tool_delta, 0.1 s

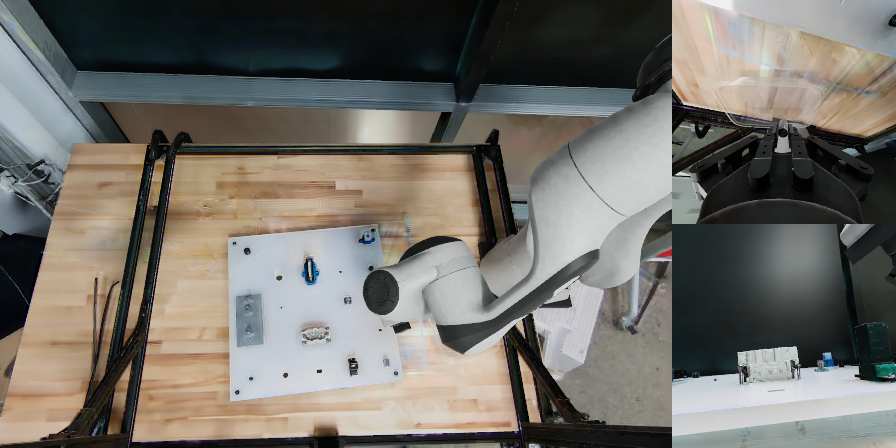R 275 907 229, 56 81 18, -32 1 95, 15. Camera 1041, 3 91 40, 100 -4 0

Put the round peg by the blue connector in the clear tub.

R503500506500500500485
